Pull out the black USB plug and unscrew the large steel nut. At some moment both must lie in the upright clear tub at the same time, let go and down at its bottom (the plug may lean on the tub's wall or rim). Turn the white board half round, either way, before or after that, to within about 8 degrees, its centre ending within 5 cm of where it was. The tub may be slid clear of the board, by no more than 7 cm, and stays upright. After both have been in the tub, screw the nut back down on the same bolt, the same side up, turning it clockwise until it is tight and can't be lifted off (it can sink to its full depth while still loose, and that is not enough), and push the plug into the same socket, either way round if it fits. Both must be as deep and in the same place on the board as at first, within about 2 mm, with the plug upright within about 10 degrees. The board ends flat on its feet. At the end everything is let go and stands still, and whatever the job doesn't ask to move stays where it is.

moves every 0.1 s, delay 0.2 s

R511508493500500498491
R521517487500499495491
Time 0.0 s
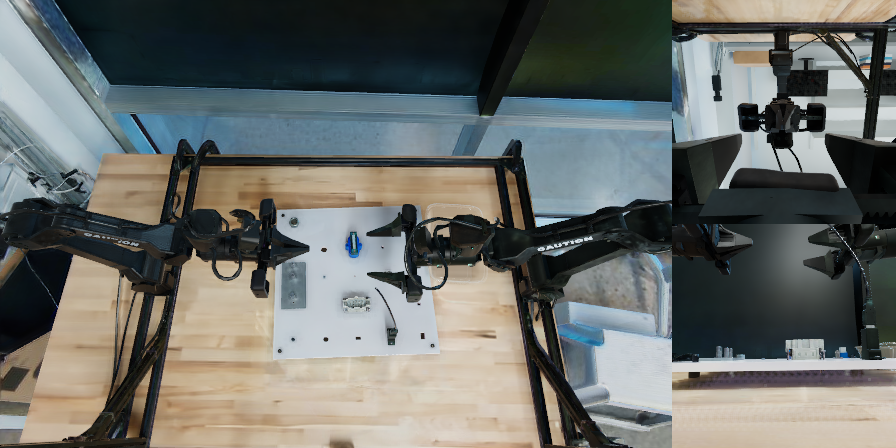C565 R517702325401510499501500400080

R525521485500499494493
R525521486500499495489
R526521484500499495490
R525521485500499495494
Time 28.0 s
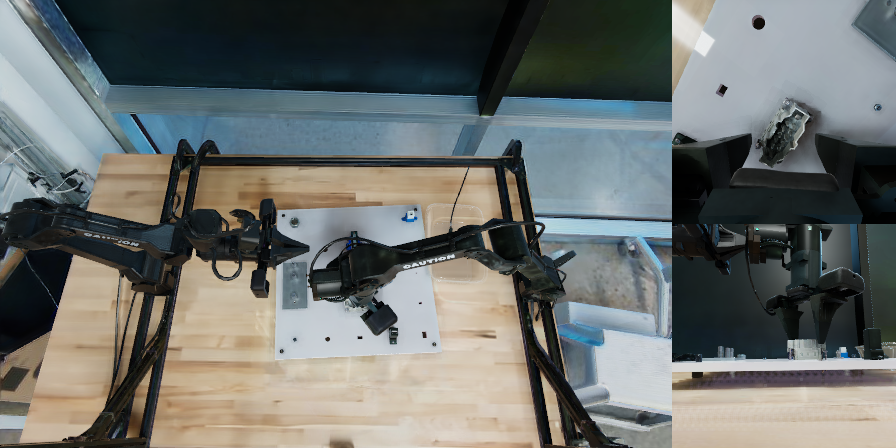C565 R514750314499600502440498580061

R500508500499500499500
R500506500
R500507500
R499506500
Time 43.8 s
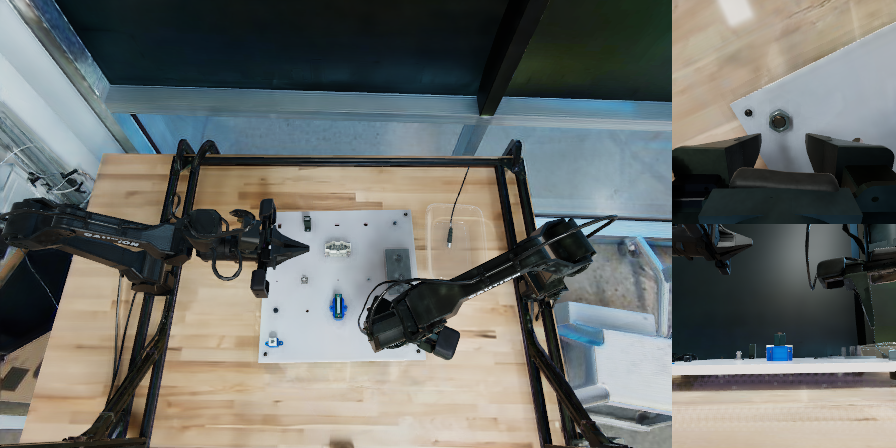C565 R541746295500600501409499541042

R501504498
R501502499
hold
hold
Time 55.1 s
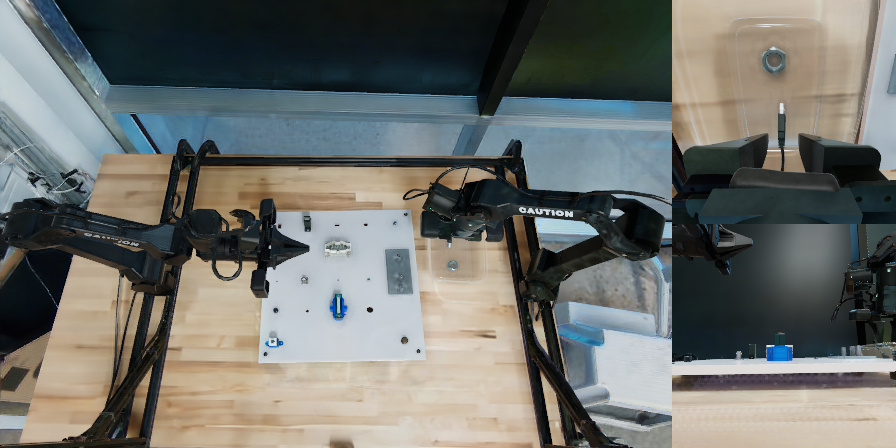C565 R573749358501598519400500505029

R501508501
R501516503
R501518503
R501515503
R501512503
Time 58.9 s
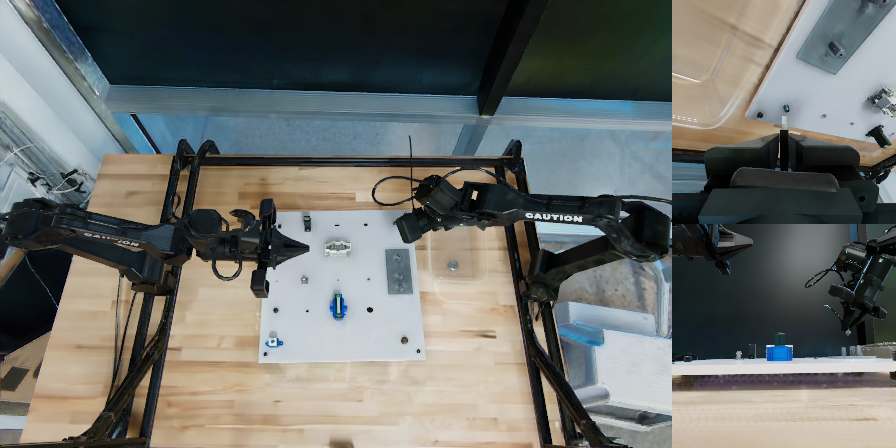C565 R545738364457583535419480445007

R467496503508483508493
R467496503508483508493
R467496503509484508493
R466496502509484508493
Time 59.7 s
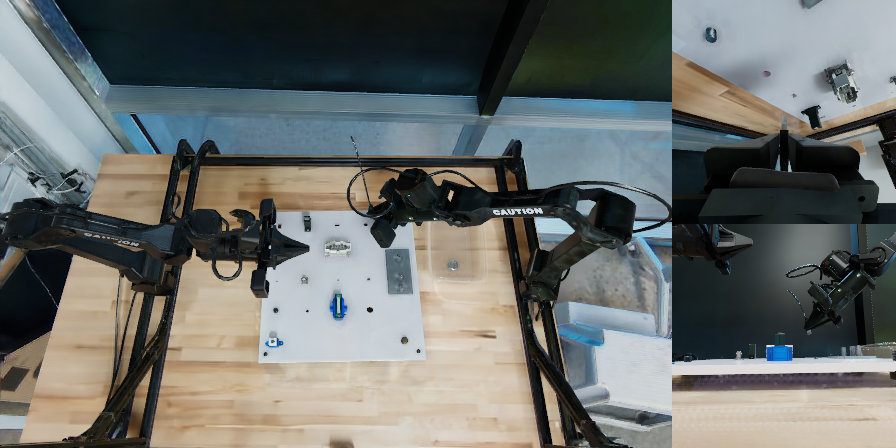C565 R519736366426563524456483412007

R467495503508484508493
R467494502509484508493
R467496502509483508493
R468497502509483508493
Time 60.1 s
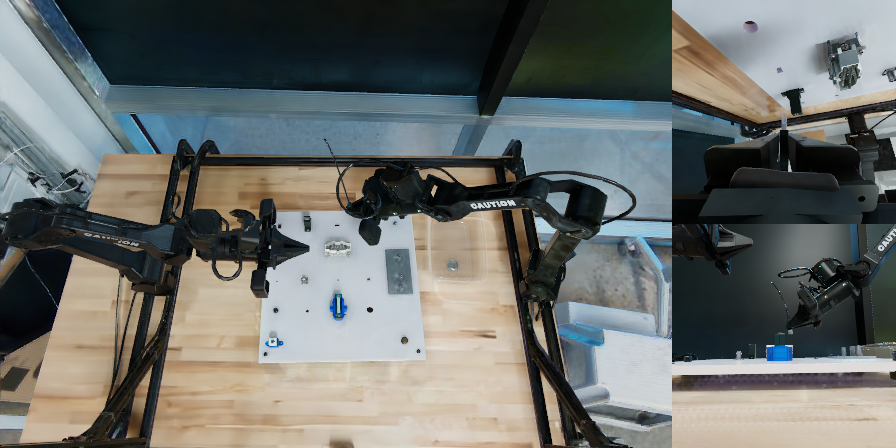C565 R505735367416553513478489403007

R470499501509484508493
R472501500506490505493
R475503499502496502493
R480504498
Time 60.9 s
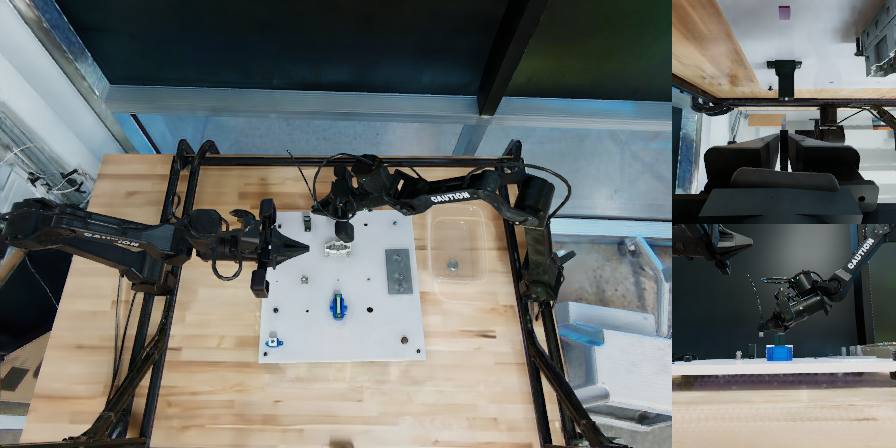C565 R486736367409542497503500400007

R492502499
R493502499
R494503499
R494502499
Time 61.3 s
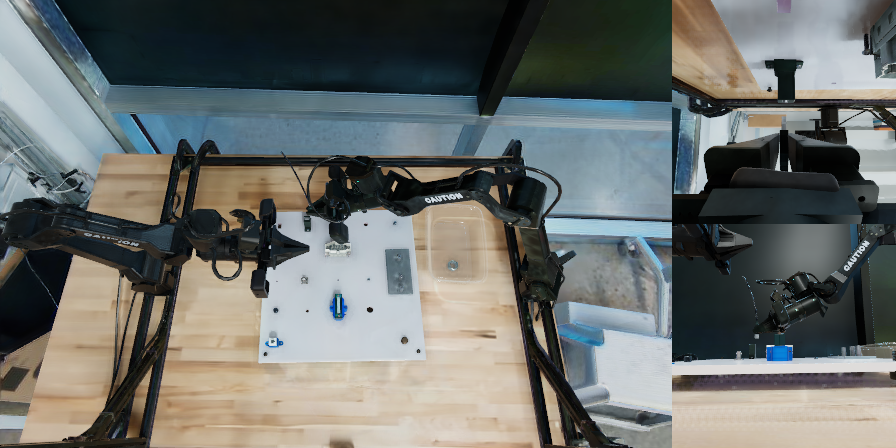C565 R482737367409542497503500400007

R494502500
R496501499
R499501499
hold
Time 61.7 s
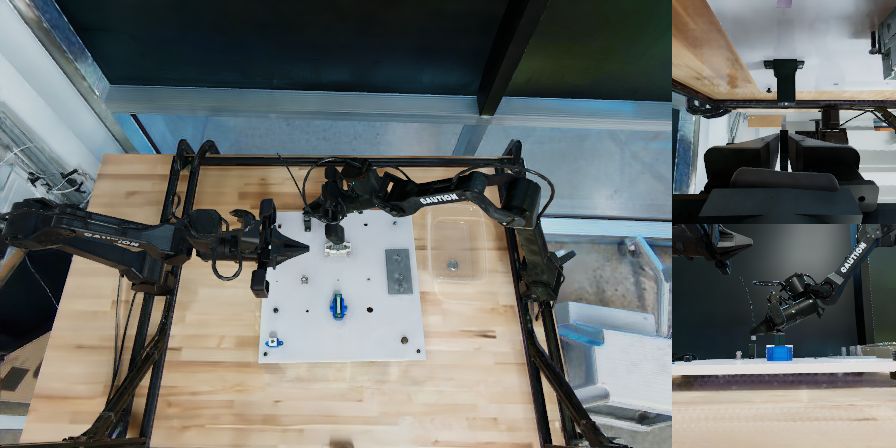C565 R480738367409542497503500400007

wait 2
R499501500
R499502500
R499502499
R499503499
R499504499
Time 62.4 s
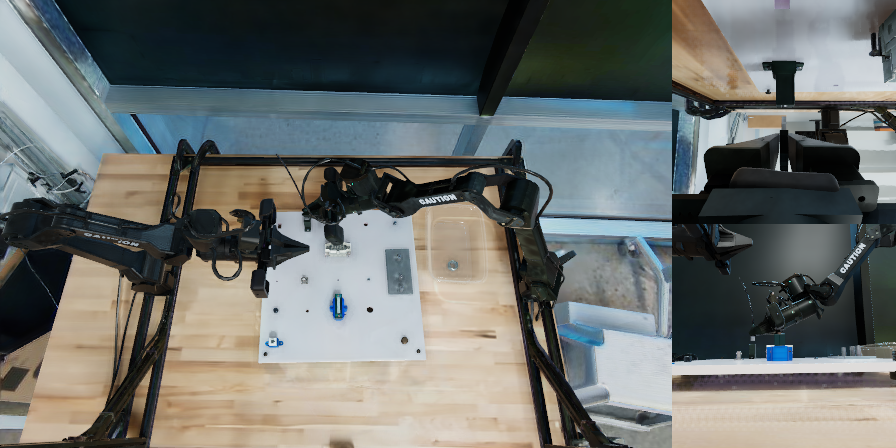C565 R480739366409542497503500400007

R500504500
R500504500
R500505500
R500505500
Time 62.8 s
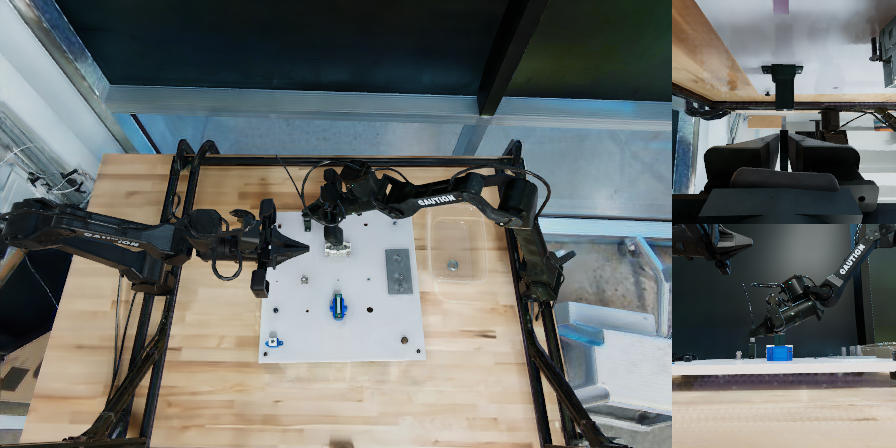C565 R480740366409542497503500400007

R500504500
R500503500
hold
hold
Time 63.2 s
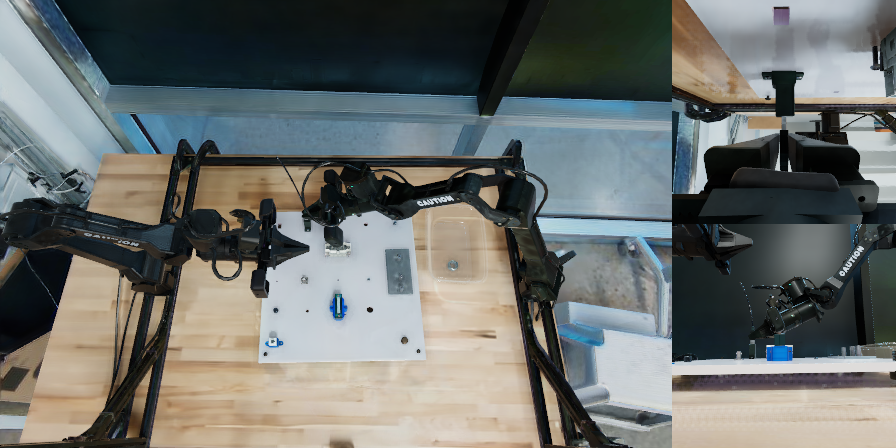C565 R480742366409542497503500400007

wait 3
R501502500
R501504500
R501507499
R501507499
R501508499500500498493
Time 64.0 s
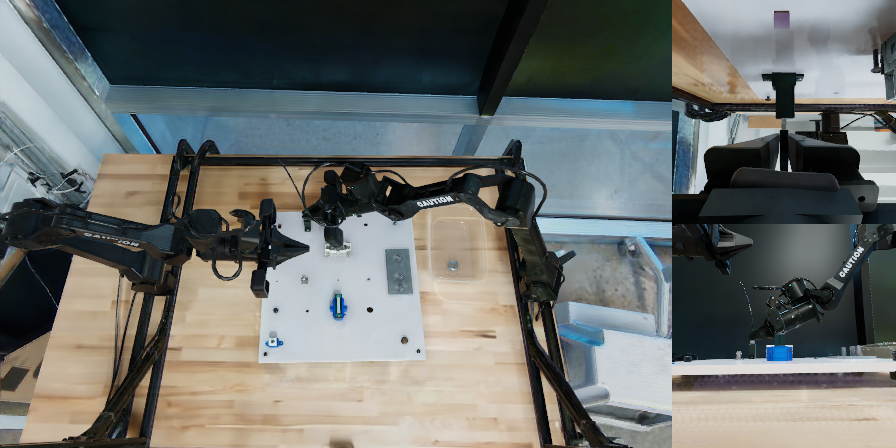C565 R480742366409541497503500400007

R501509500
R501510499
R501511499
R502512499
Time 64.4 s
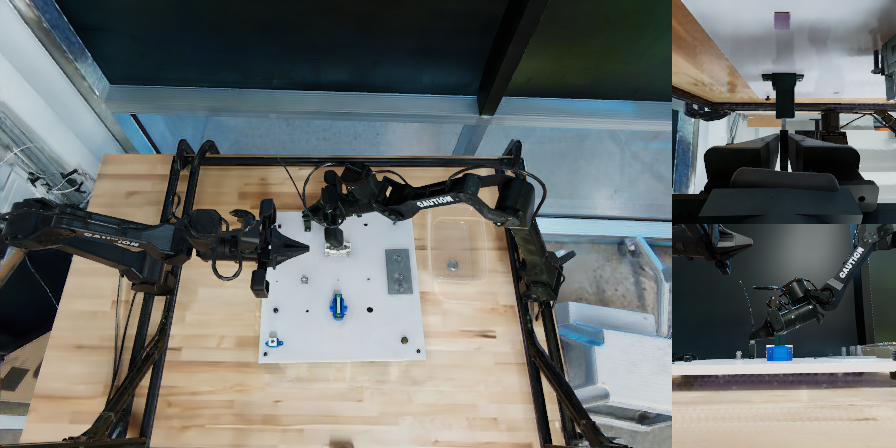C565 R480742366409541497503500400007

R502513499
R503513499
R503511499499500497493
R502510499499500497493
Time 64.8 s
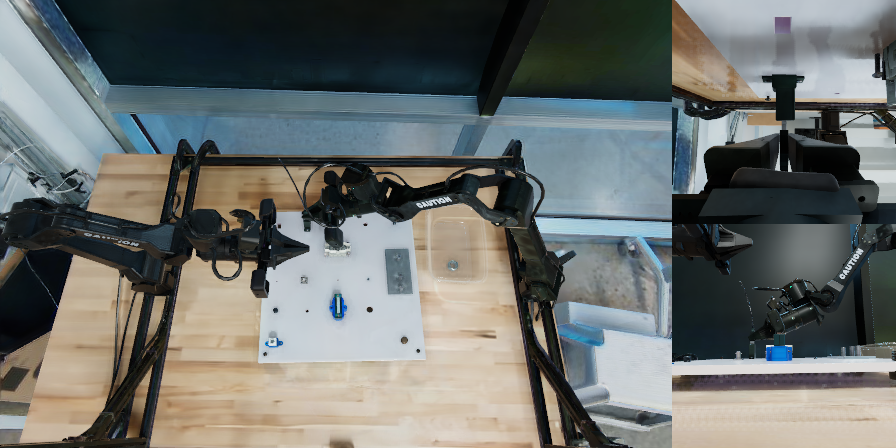C565 R480742366408539497504501400007

R502510499
R502509499
R502509499
R502509499
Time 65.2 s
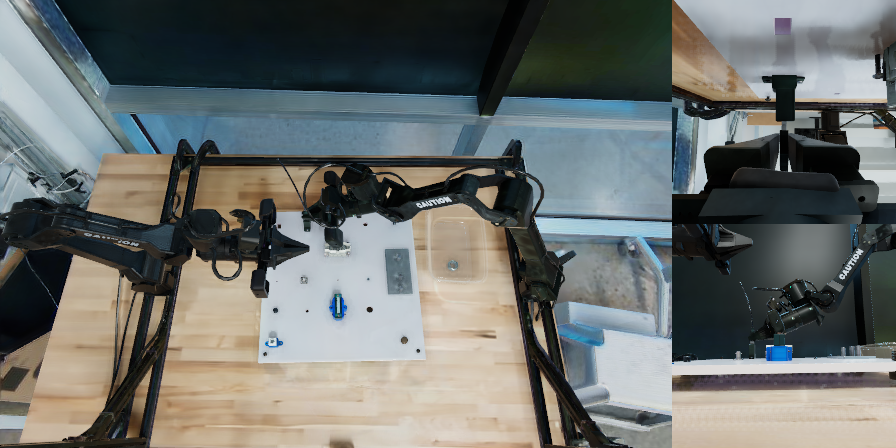C565 R479742366408539497504501400007

R502510499
R502509500
R502509499
R502509499
R502509499
R502509499
R502508499
R502508499
R503509499
R503509500
R502508499
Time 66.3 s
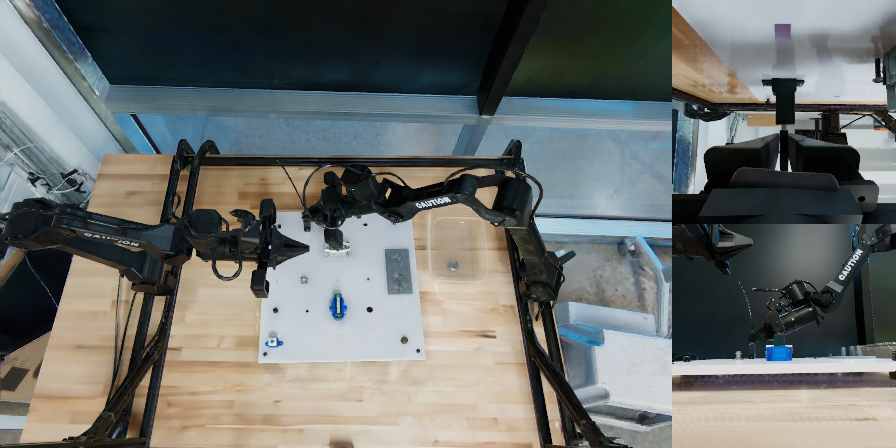C565 R479743366408540497504501400007

R502508499
R502507499
R502506499
R502504499
R502502500
R501500499499500499493
R501500499
R501499499500500500493
hold
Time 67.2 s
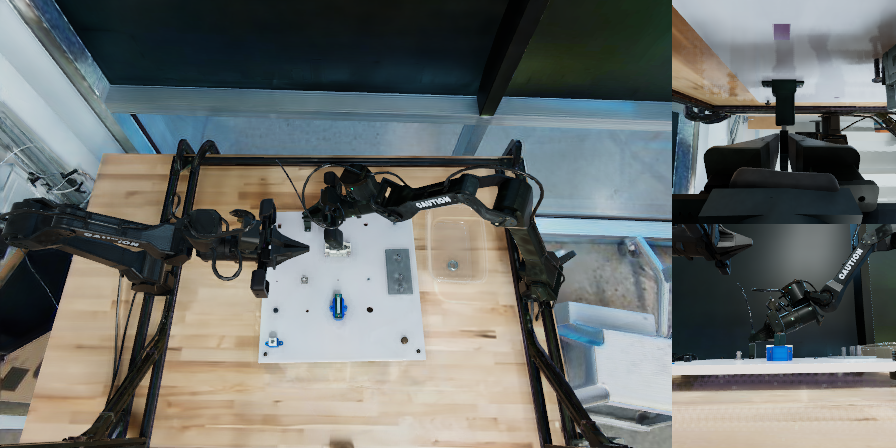C565 R480743366409541497503500400007

hold
hold
hold
hold
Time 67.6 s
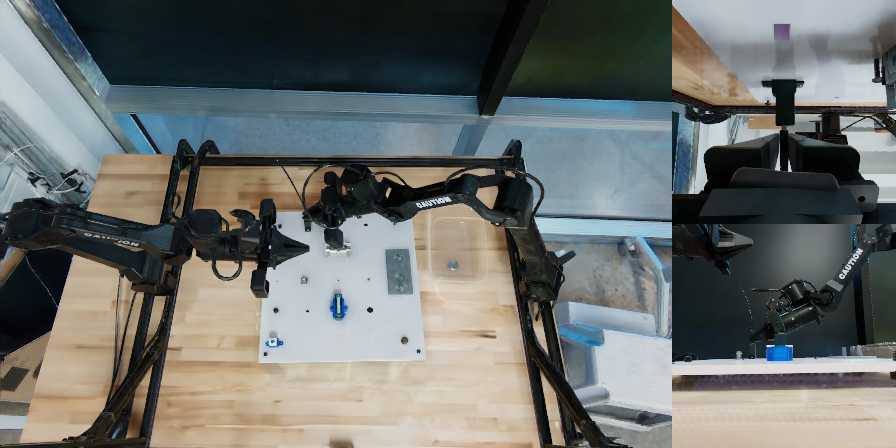C565 R480743366409541497503500400007

hold
R500500500500500500521
R500500500500500500521
R500500499500500500517
hold
R499498501
R499498501
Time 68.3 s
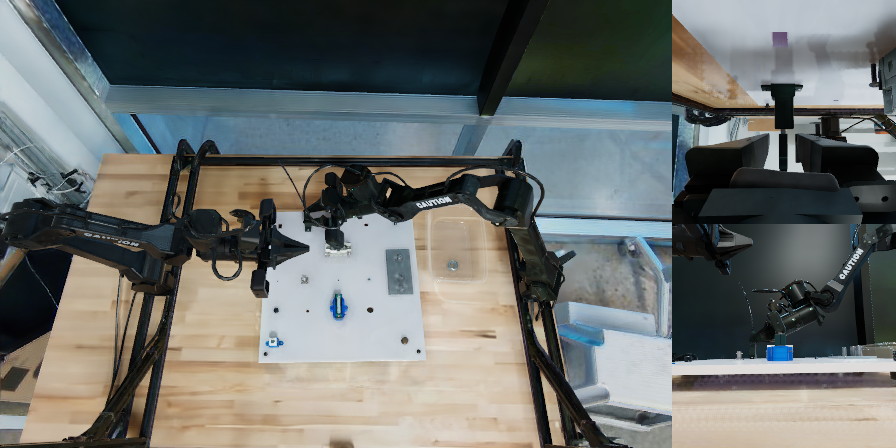C565 R480744366409542497503500400026

R499498501
R499498500
R498498500
hold
R499498501
R499497500
hold
hold
hold
R500498501
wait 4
R514495500
R528490500
R535489499
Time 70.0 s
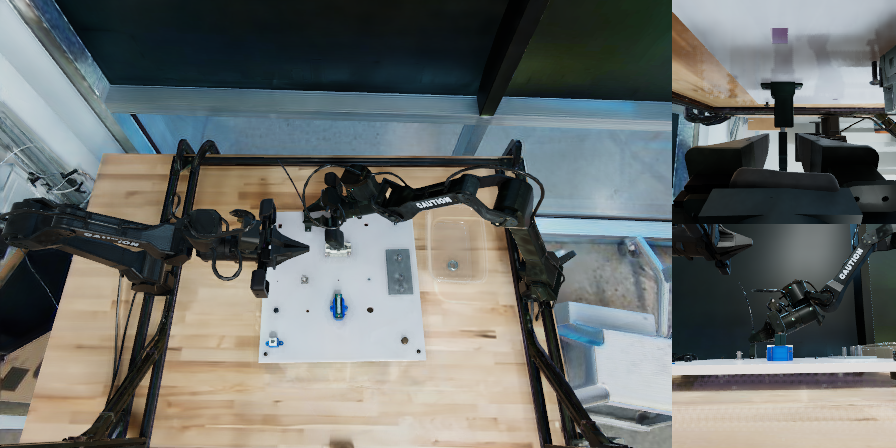C565 R481744366409542497503500400027

R521493499
R520497496496506496500
R525498493492512493500
R532500492490515491500
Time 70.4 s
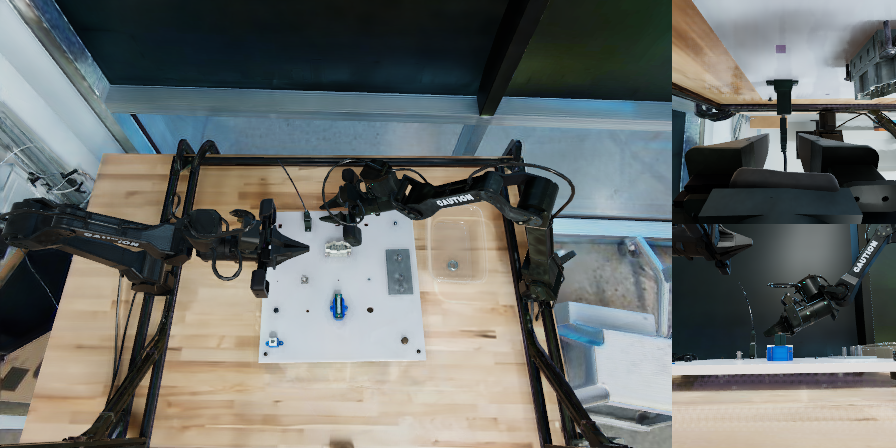C565 R491740366409542498502499400027

R532501492490515491500
R532500491490514491500
R532501490490514491500
R532502490490514491505
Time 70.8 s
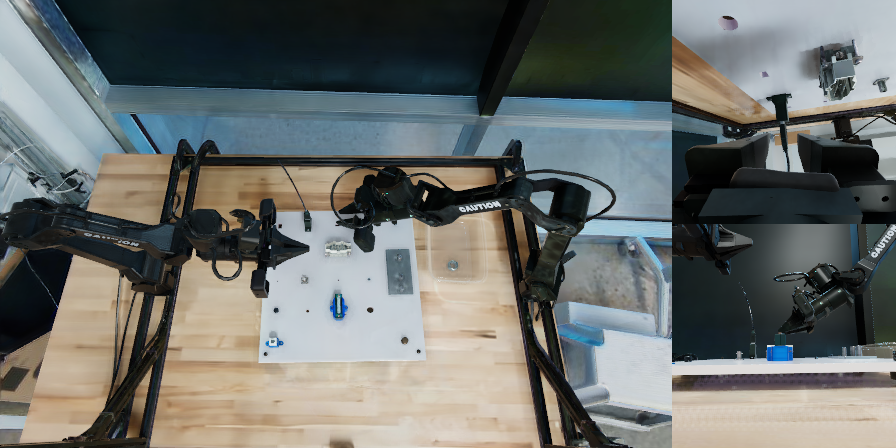C565 R503739363416553510482489402027

R532502491490515491505
R532501490490515491500
R532501490491514491500
R532501490491514491500
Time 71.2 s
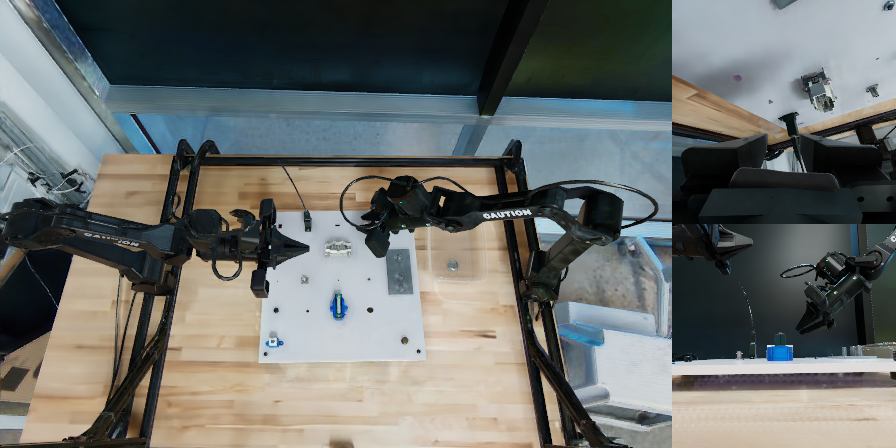C565 R516738359426565518460480410030

R533501491490515491500
R533501490490515491500
R532501489490514491500
R532501490491514491500
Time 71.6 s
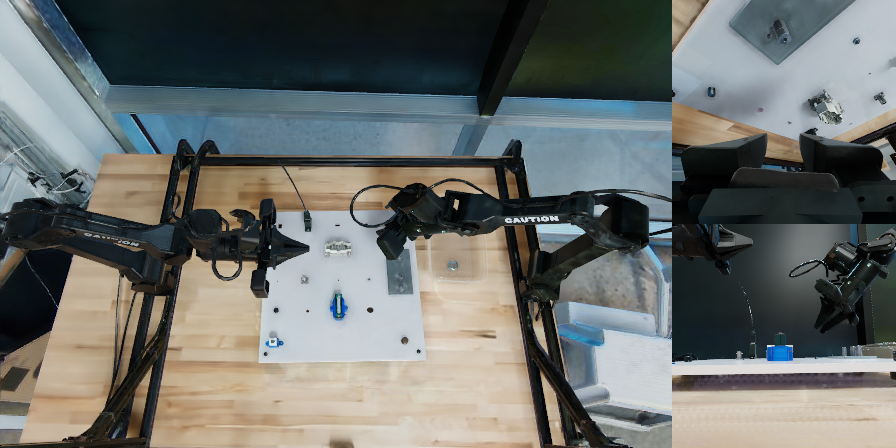C565 R529738356440576523440476424031

R532500490491514491500
R532501490490515491505
R532501489490515491505
R532500490490514491505
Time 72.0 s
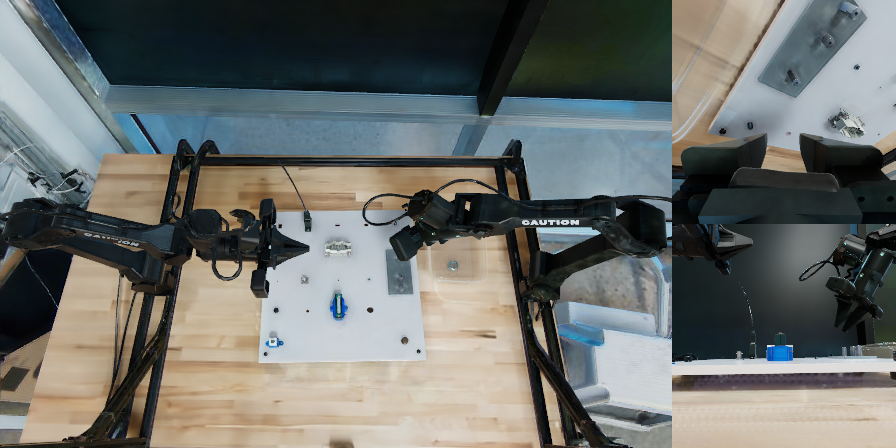C565 R541738352453585524425476438031

R532500490490514492500
R532500490490514492500
R532500489490514491500
R532500489490515491500
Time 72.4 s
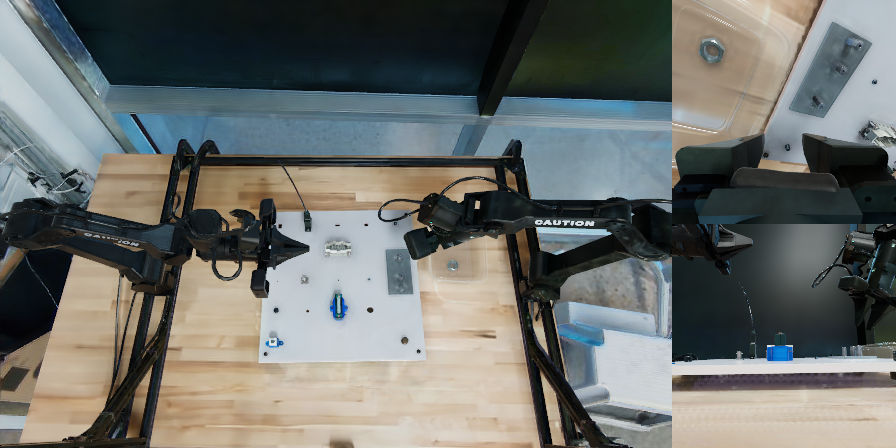C565 R556738348471594520410481460036

R531501490491515491500
R518500494494509495500
R515503494494508495500
R516505494493510494500
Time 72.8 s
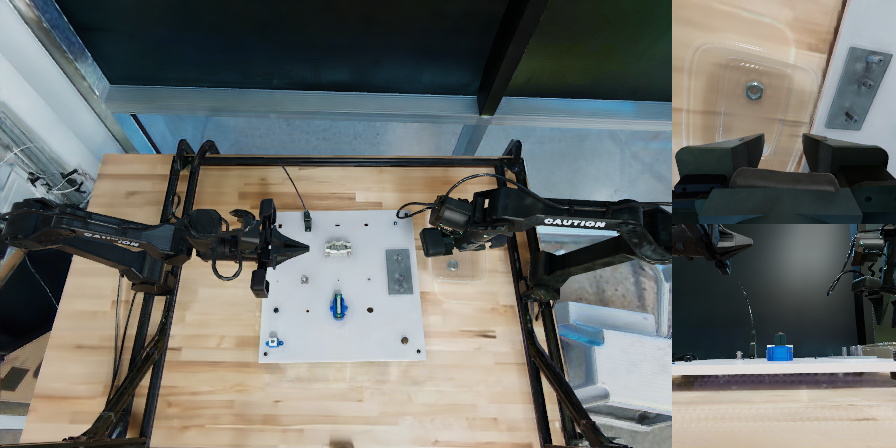C565 R568738344486598513402488481036

R514505495494508494500
R507508497496506496500
R503511498497504497500
R503512499497505497500
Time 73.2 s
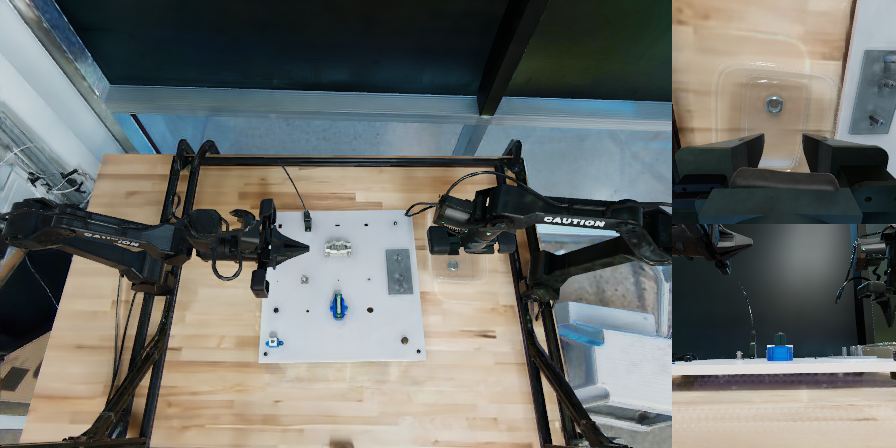C565 R573739342494600507400494494036

R501509499497504498500
R501508499497503498500
R502507499498502498500
R502506499498502499500
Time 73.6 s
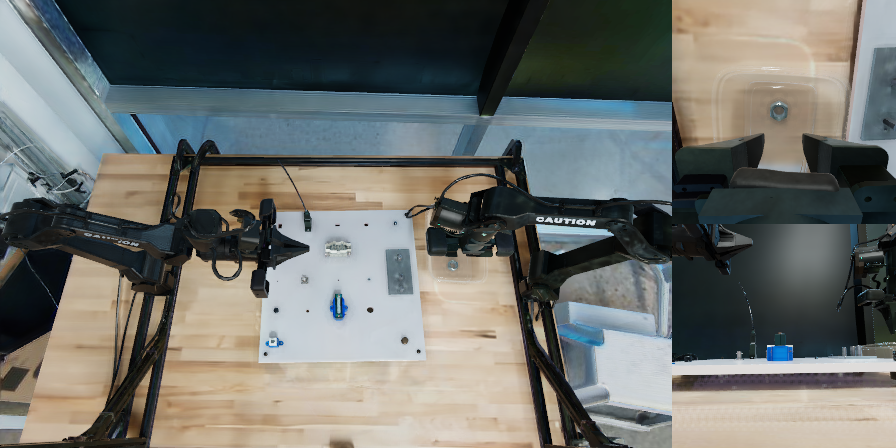C565 R574743342498600504400498499036

R501506499498502499500
R501506499499502498500
R501504499
hold
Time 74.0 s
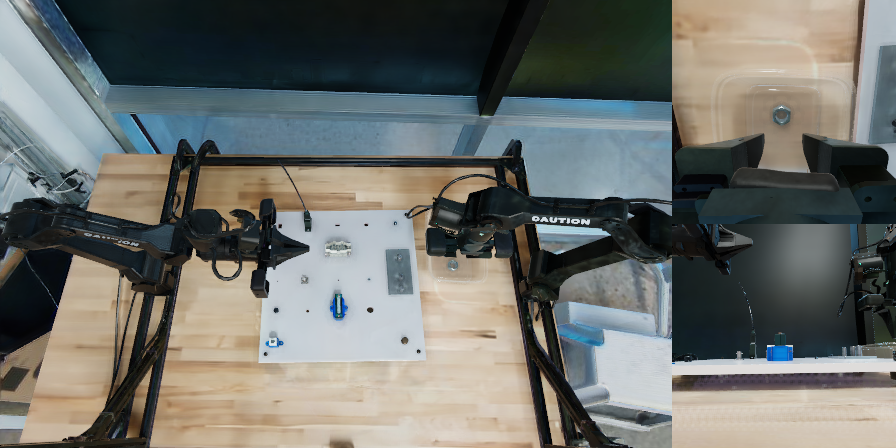C565 R574746342499600501400499502036

hold
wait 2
R500511500
R500521500
R500524501
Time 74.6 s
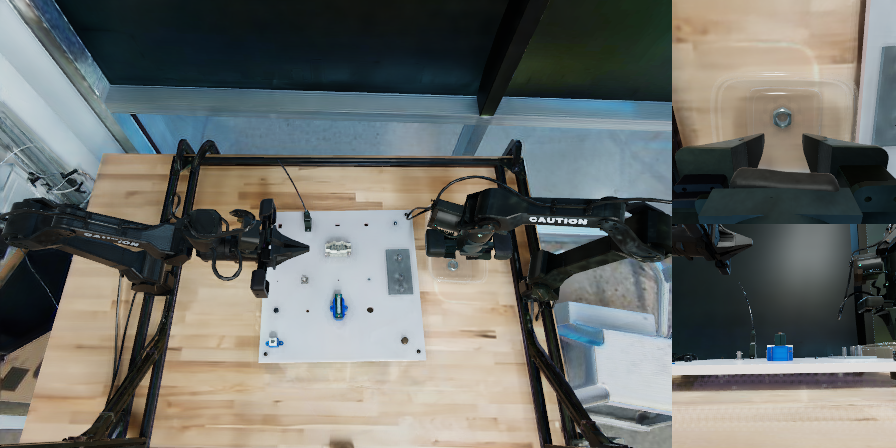C565 R575747342500600501400500503036

R500520501
R500516500
R500509499499500501500
R500507500
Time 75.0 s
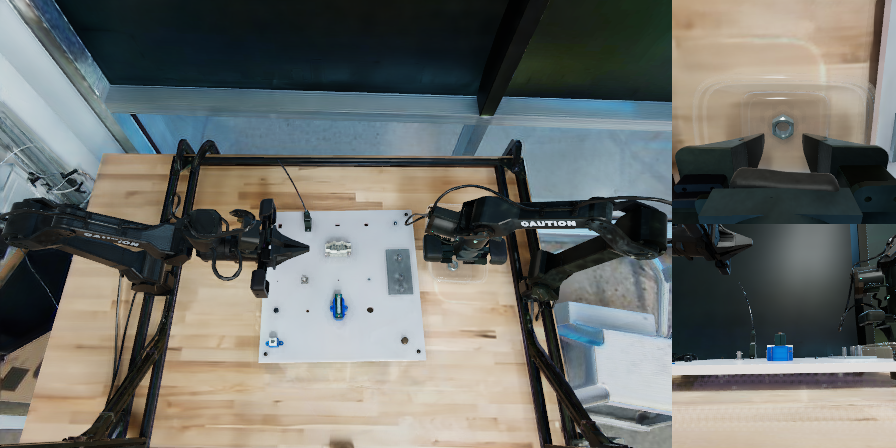C565 R575755342500600501400500504036

R500507500
R500508500
R499507500
R500506500
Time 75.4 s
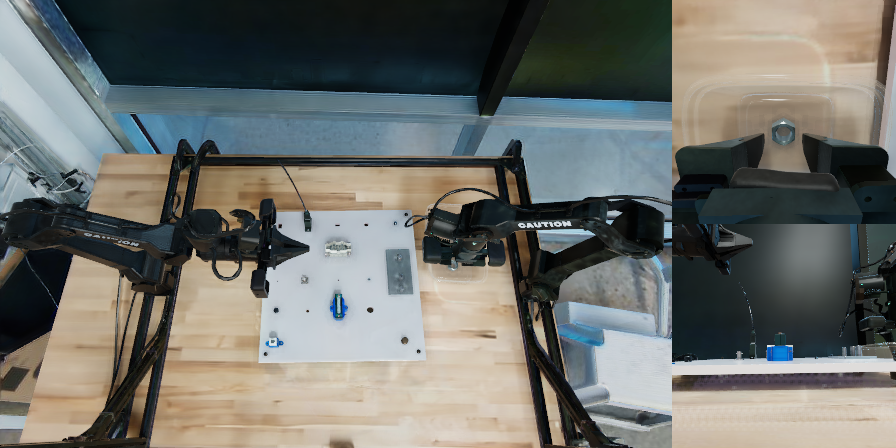C565 R575758342500600500400500504036

R500505500
R500506500
R500505500
R500502499500500500463
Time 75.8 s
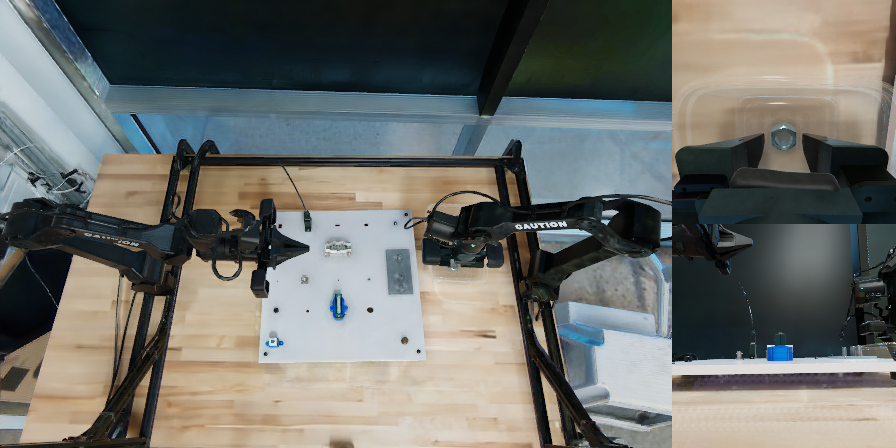C565 R575761342500600500400500504036

R500500499500500500463
R500500500500501500475
R500500500500500500477
R500500500500500500477
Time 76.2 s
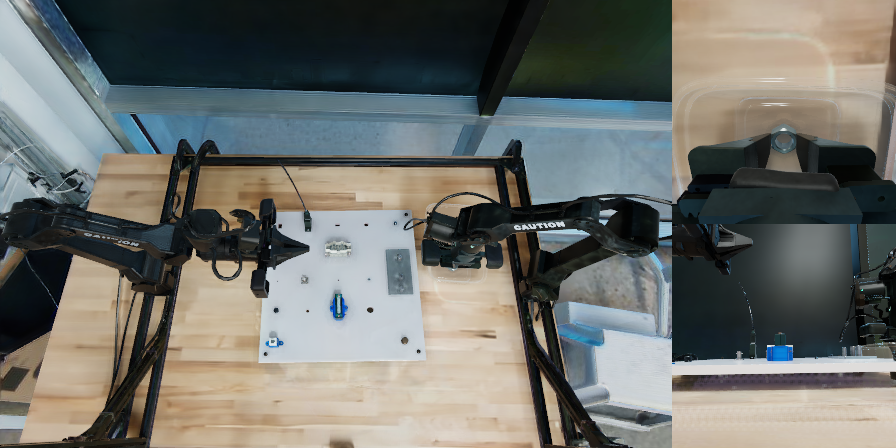C565 R575762342500600500400500503023

R500499500500500500477
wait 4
R500477500500497500490
R500454500500494500490
R496450495500491500490
R493459489500490500490
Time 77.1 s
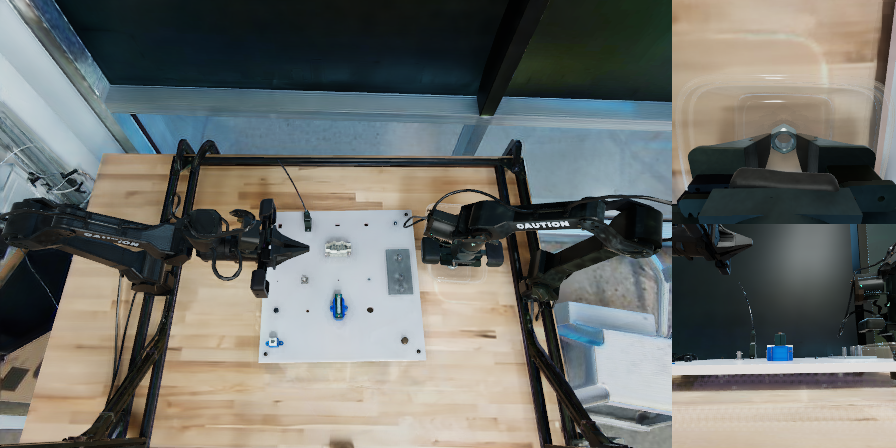C565 R575756342499600500400499502023

R485476479500486500490
R481489473500483500490
R487498481500488500490
R487499481500489500490
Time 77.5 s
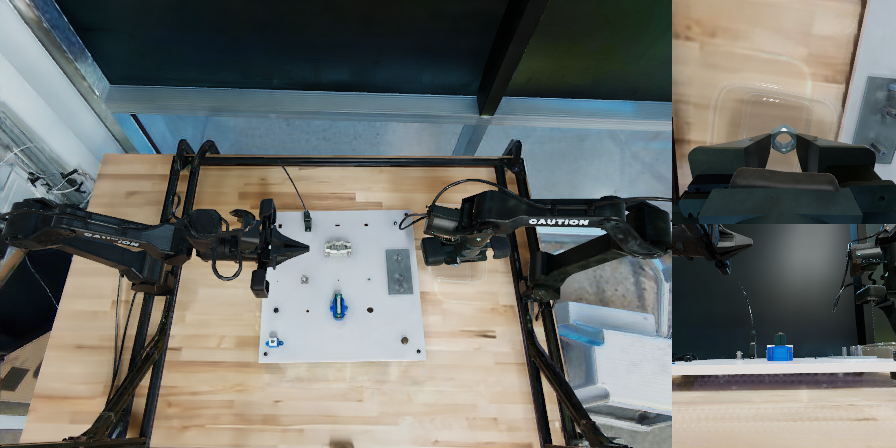C565 R571742336500600500401500484023

R483500475500486500490
R484499477500488500490
R484500478500488500490
R481500474501485500490
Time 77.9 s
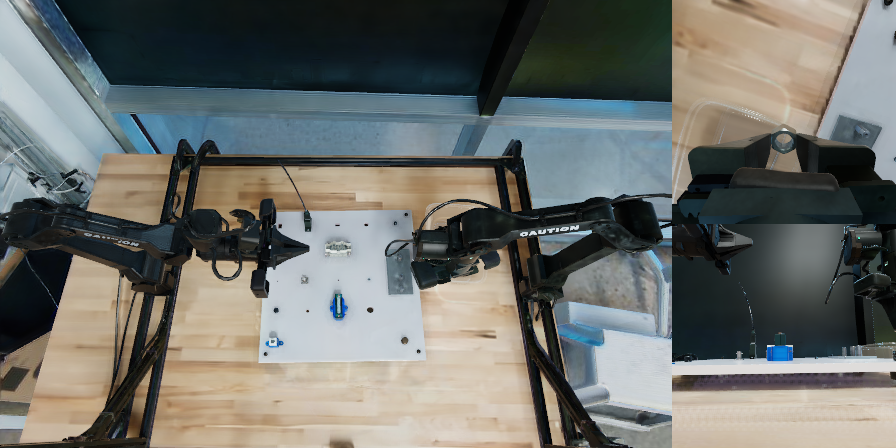C565 R564742327500600500406500467023

R485500478501488500490
R484499479500488500490
R481500475500486500490
R484500477500487500490
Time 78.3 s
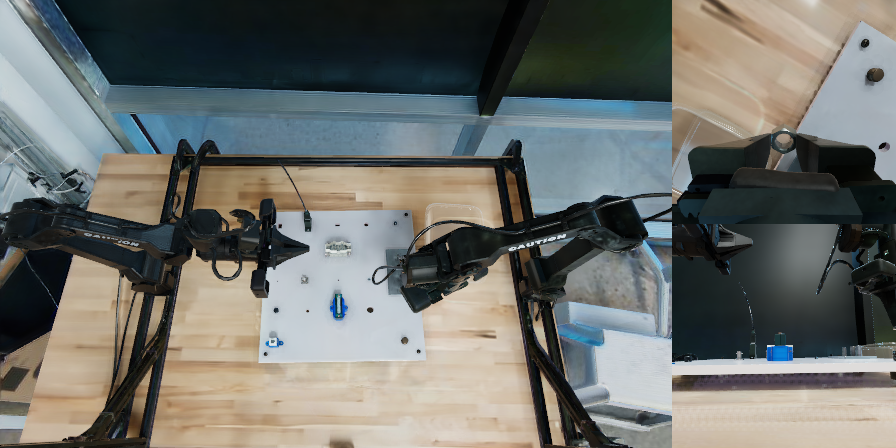C565 R558742318500600500413500451023

R485500477500487500490
R482501474500485500490
R485500478500488500490
R487504482500492500490
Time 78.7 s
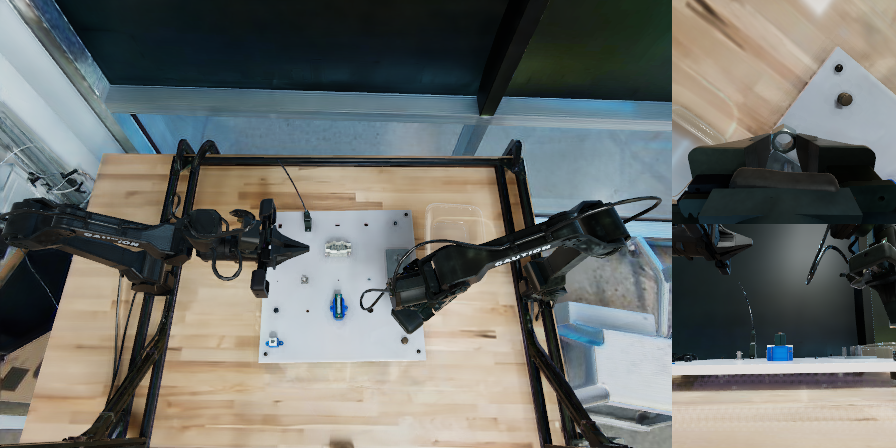C565 R551742309500600500423500436023

R487507482500494500490
R487507481500494500490
R492504489500496500490
R494505493
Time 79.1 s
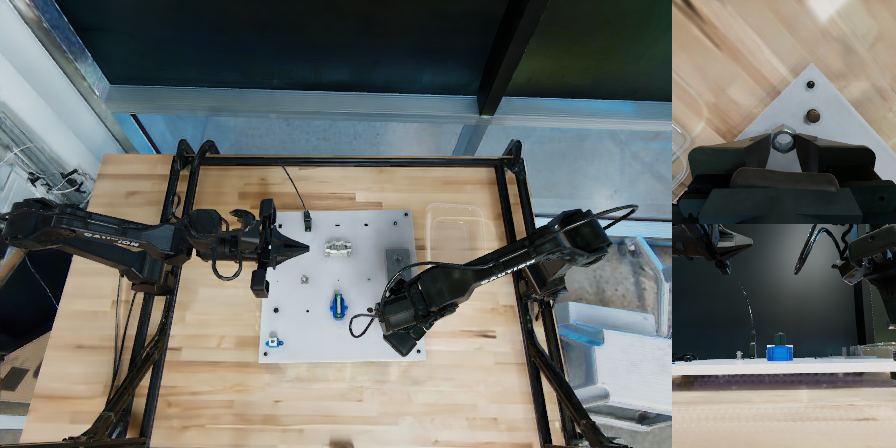C565 R546744300500600500432500427023

R494507493
R494507492
R495506493
R496505495
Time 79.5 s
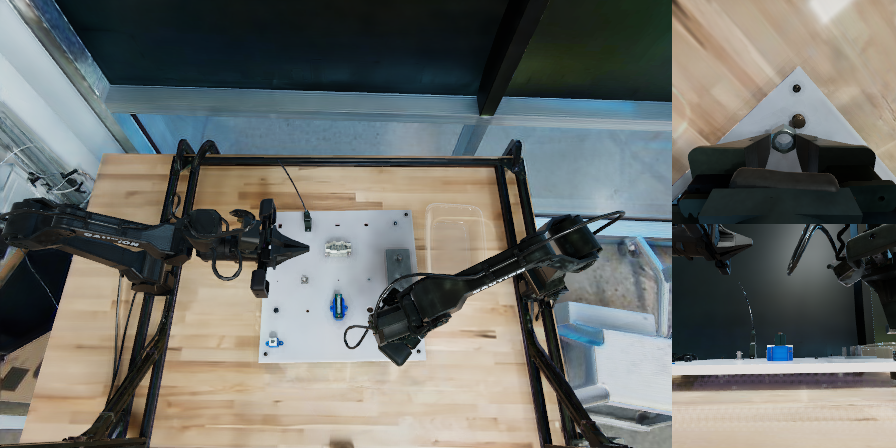C565 R543747297500600500434500424023

R497505496
R497504496
R497503496
R497503496
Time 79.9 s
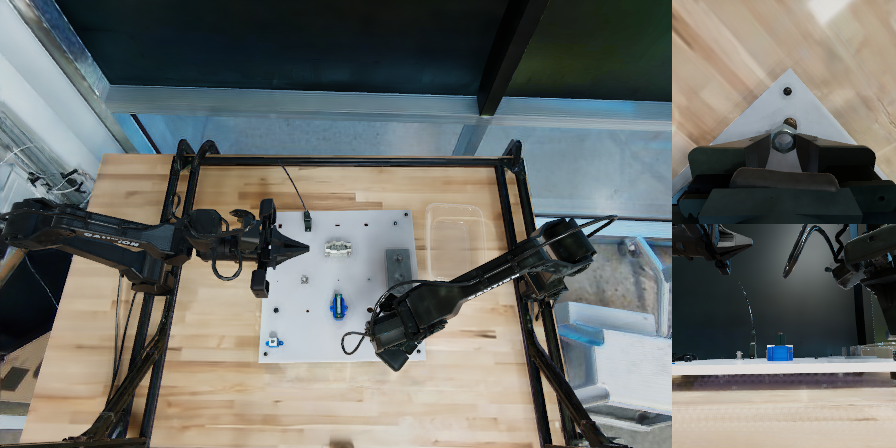C565 R542749295501600500434500424023

R498502497
hold
hold
hold
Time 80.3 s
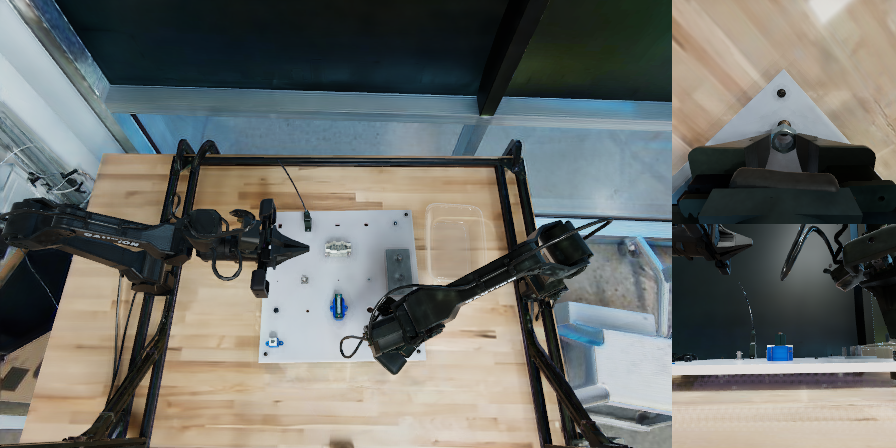C565 R541750294500600500434500424023

hold
R500504500
R500507500
R501509500
R500509500
R501505500
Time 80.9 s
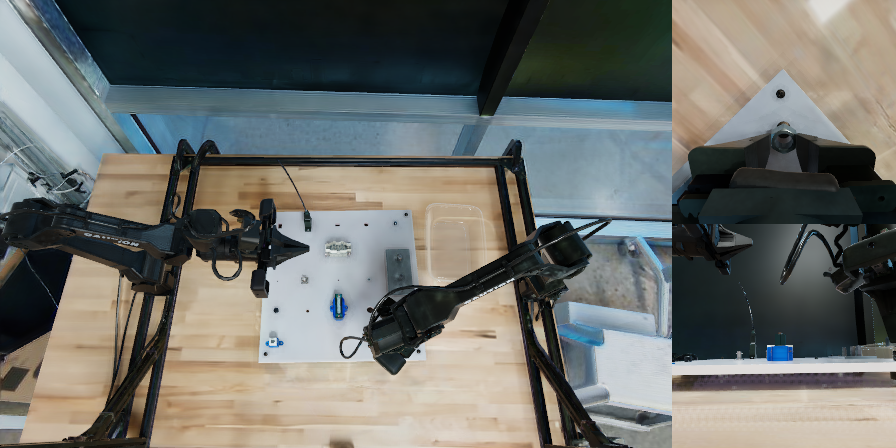C565 R541752294500600500434500425023

R500504500
R500505500
R501505500
R501505500
